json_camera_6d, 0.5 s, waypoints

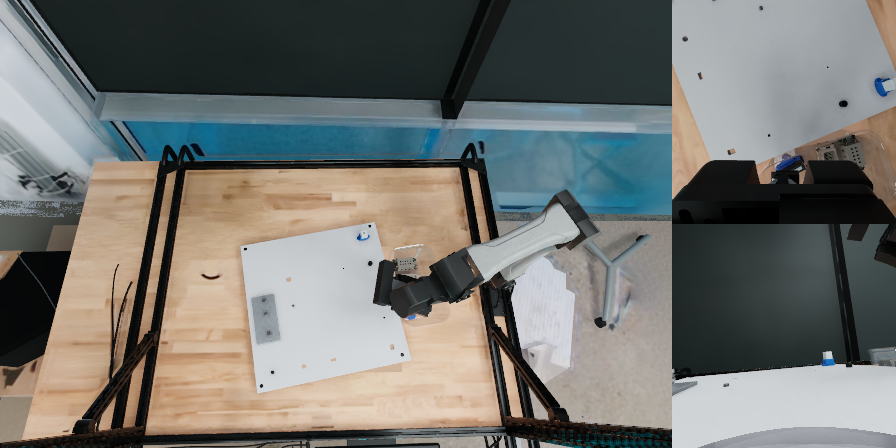R 177 194 954, -37 30 88, 19 -90 39, 10. Camera 1063, 2 -41 -91
{"arm": {"position": [0.177, 0.194, 0.954], "rotation": [-0.910, -0.310, -0.275, 0.191, -0.902, 0.387], "gripper": 0.010}}

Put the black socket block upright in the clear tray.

{"arm": {"position": [0.230, 0.161, 0.997], "rotation": [-0.883, -0.411, -0.226, 0.313, -0.876, 0.367], "gripper": 0.000}}
